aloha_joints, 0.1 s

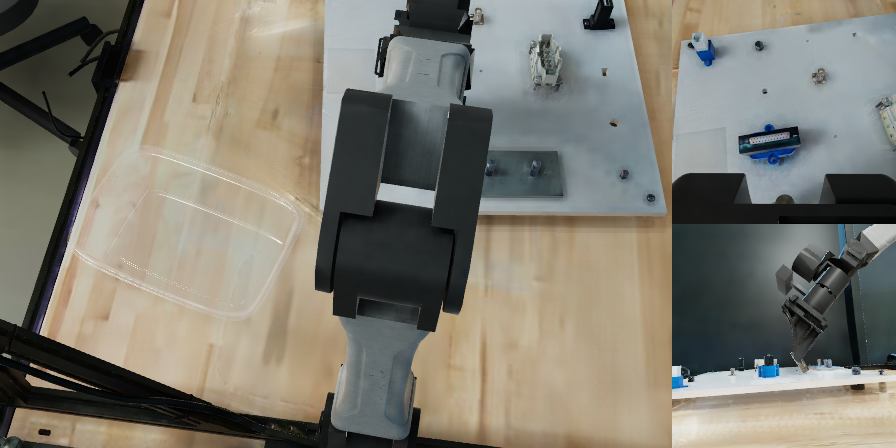R joints -3 97 60 -12 0 0, 414 -19 66, 67 -3 -74, -5 -100 0, 13. Camera -192 1 843, 48 7 -87, 14 -99 0
[-0.044, 1.685, 1.055, -0.203, 0.006, 0.002, 0.18]

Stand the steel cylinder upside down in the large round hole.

[-0.035, 1.688, 1.020, -0.165, 0.016, 0.008, 0.00]
